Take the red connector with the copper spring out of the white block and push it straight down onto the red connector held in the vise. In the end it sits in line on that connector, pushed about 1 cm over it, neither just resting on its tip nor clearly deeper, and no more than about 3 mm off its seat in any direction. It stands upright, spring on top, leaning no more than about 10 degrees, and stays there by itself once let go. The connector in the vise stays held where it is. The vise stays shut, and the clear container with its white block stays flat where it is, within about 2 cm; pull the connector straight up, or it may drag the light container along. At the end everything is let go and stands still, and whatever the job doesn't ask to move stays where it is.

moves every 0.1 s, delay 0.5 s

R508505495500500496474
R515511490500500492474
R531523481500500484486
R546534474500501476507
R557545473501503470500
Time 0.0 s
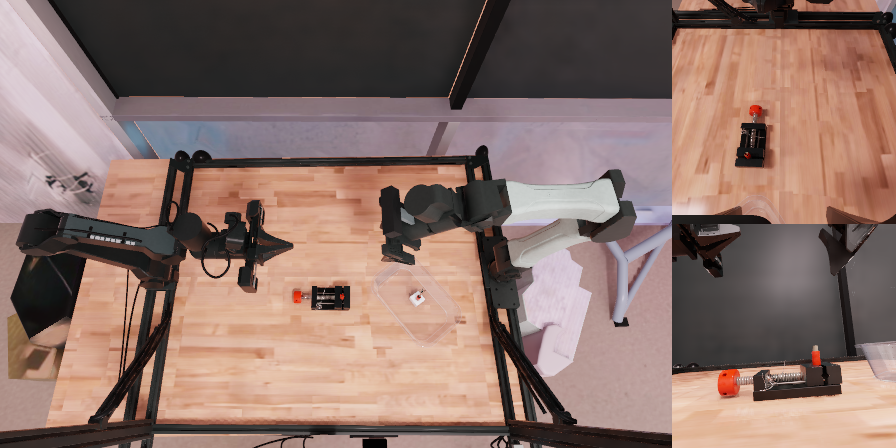C566 R527716331429570501500498600074

R563552475502504466500
R561555481503505466500
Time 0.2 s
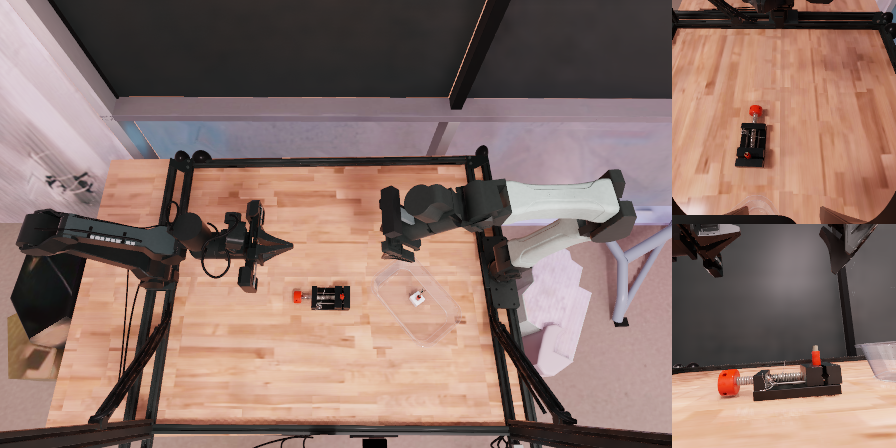C566 R527716330429570501499498600051

R558560486504506466500
R551557492505506468500
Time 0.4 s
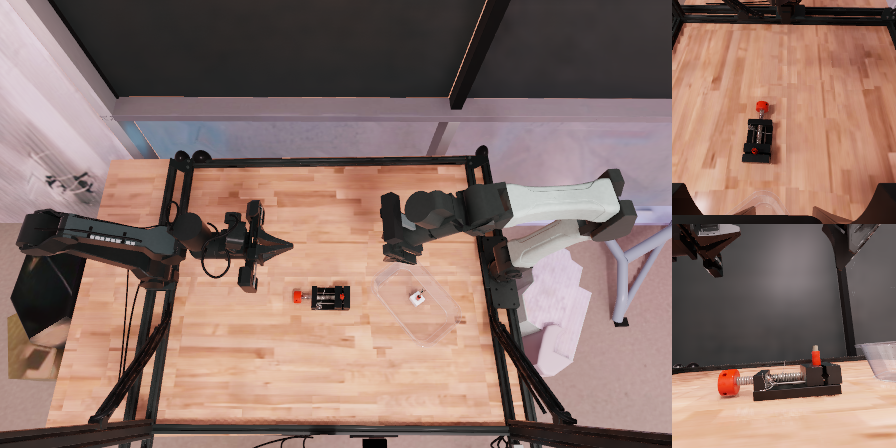C566 R529717326431573499497499600049

R545551495505505471500
R537540499505504477500
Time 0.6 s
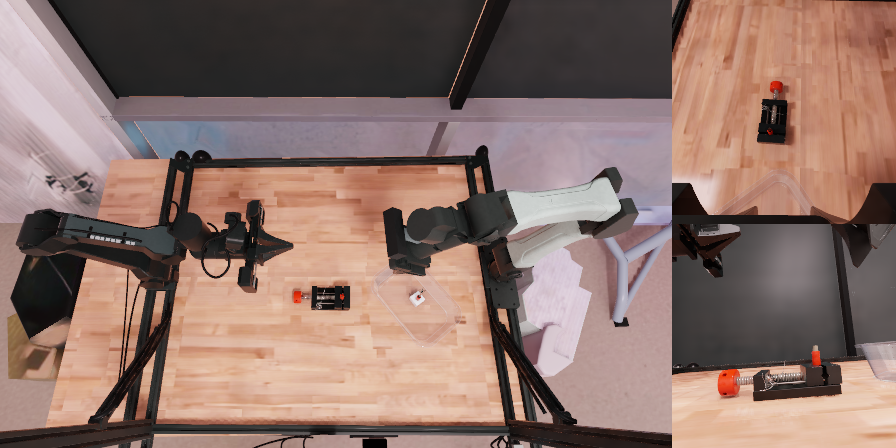C566 R535720320438578496495500600046

R531534500504504481500
R526527503504503485500
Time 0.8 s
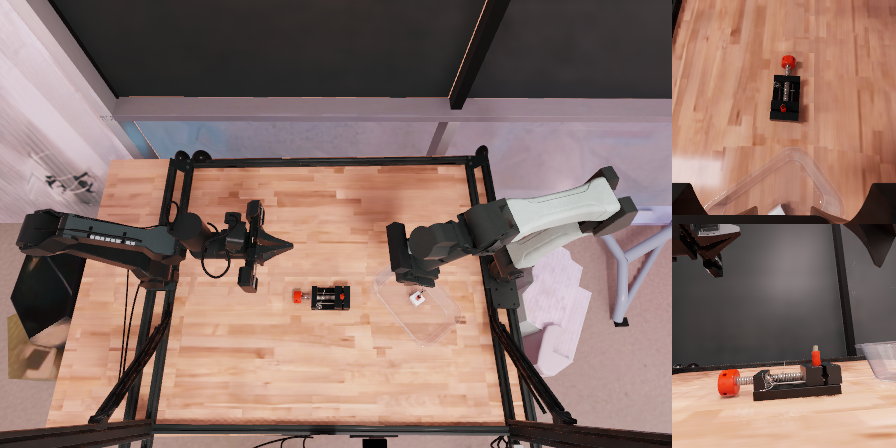C566 R541725315447585495494502600046

R522522504504502487500
R521520505504502488500
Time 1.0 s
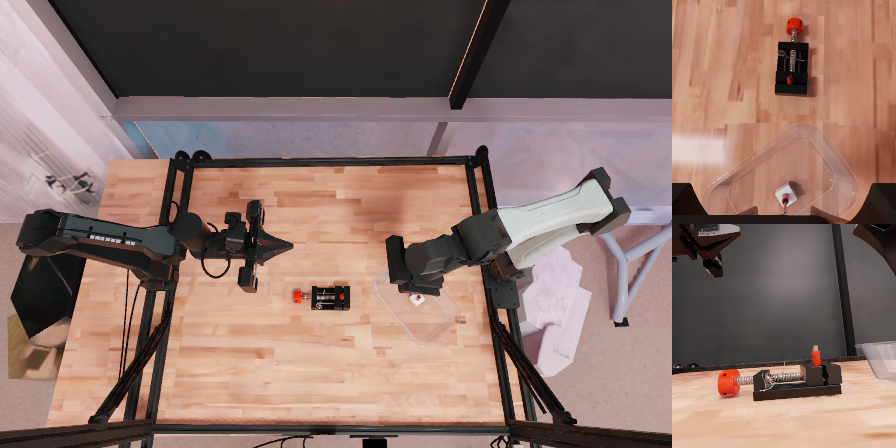C566 R546731312457590496496502600046

R520519505504501488500
R520519505504501488500
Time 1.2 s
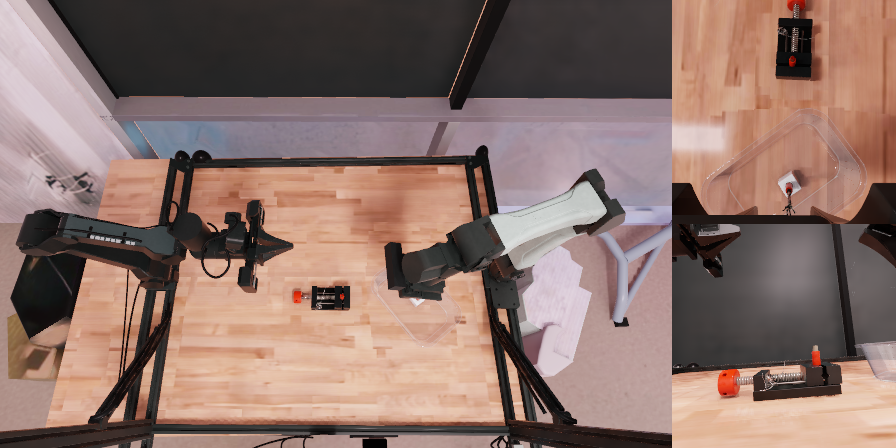C566 R549735311463593497497502600046

R520519505504501488500
R518516505503501490500
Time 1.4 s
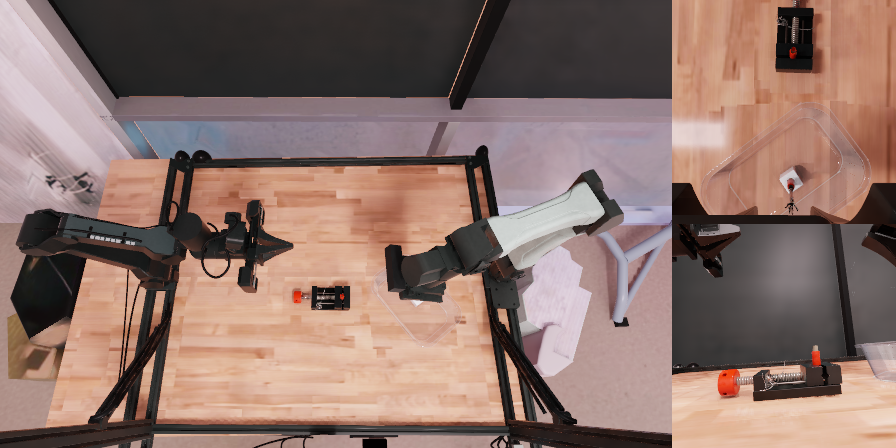C566 R550736311465594497498502600046

R512509504502501493500
R505502502
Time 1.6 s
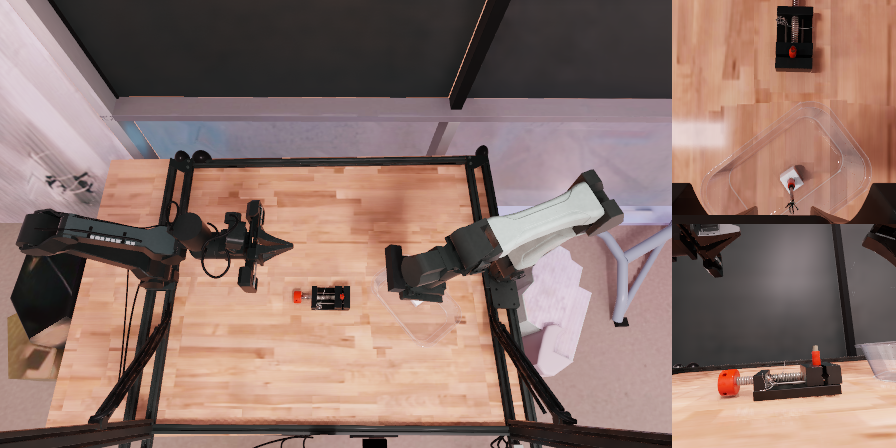C566 R550736311465594497498502600046

hold
R498499499
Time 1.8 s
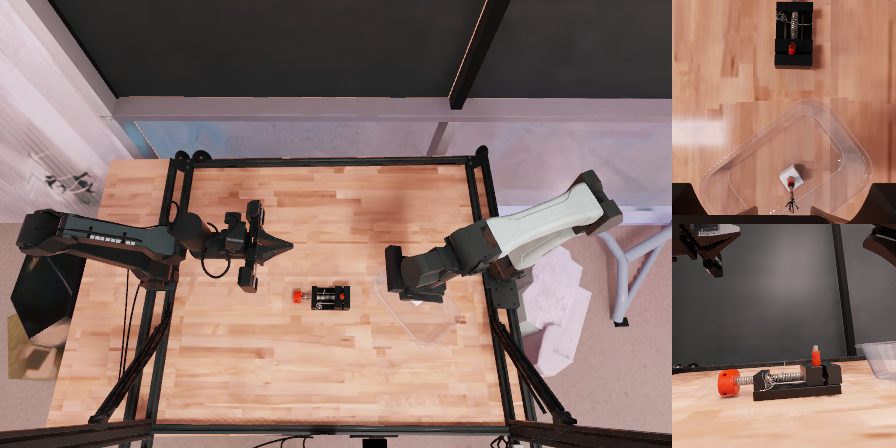C566 R551738311468595498499501600046

R497499499
R497499499
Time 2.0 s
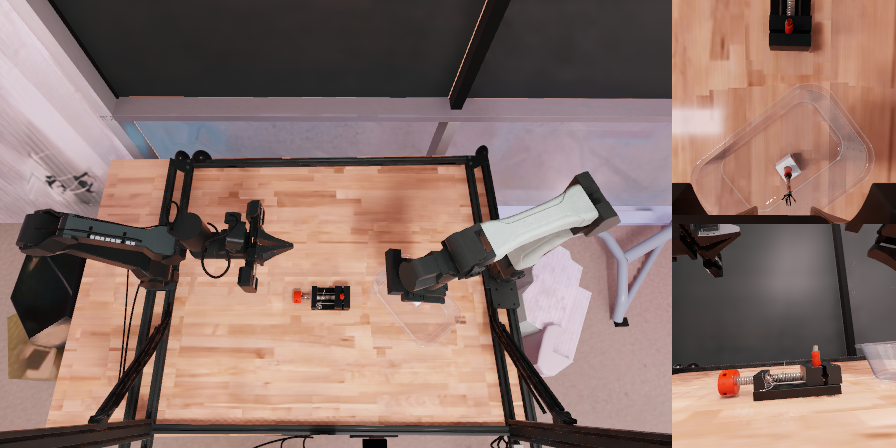C566 R554741312474597500499500600046

R497499499
R497499499
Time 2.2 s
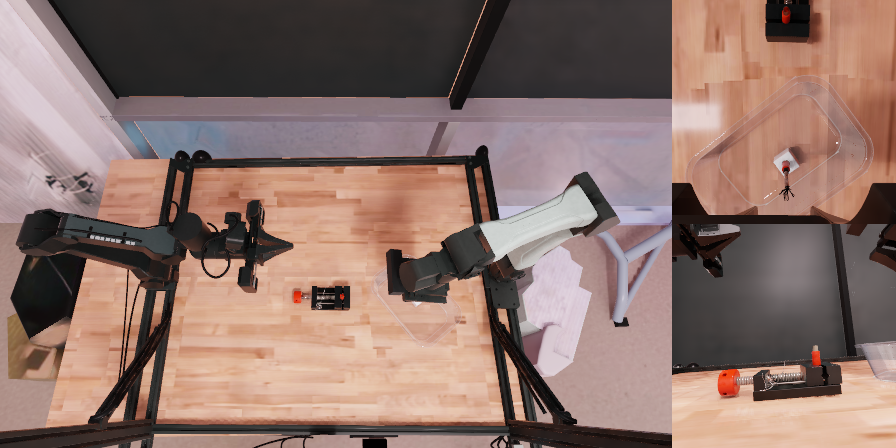C566 R556741312476597501499499600046

R497499499
R497498499
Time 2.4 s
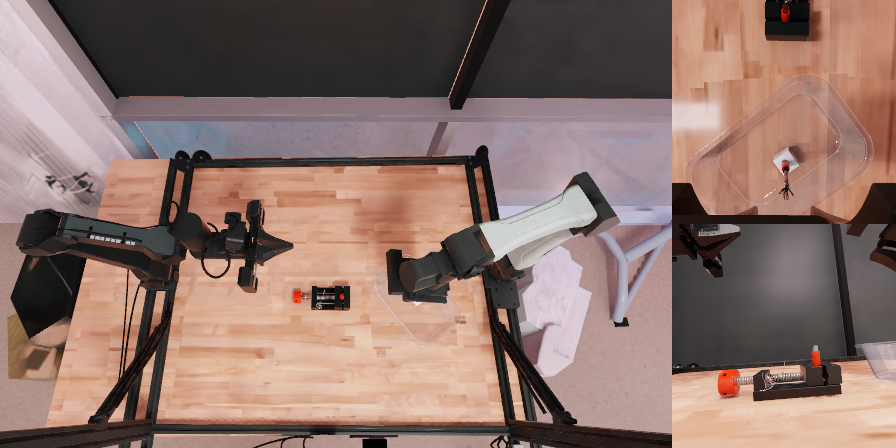C566 R556741312476597501500499600046

R497499499
R497498499
R498498499
R498498499
R498498499
R498498499
R498498499
R498498499
R497508500500500502488
R497517501500500502488
R498529501500500501495
R501539502500500500507
R501539502
R499535501
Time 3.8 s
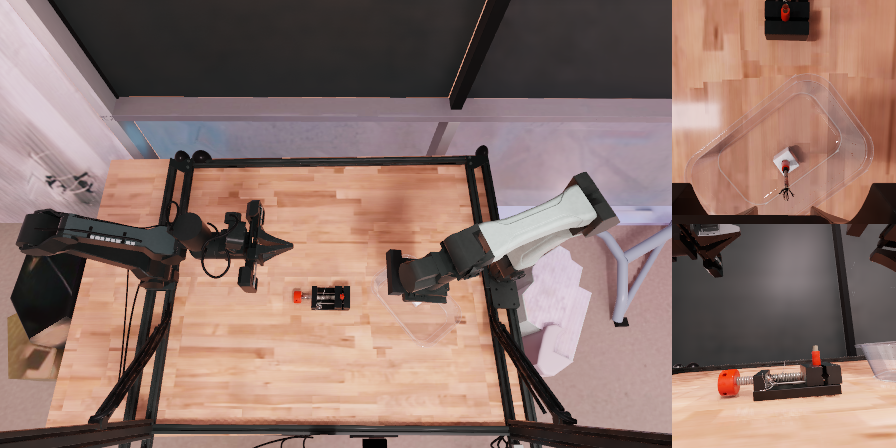C566 R556741312477597501500499600043

R497527500
R497522500
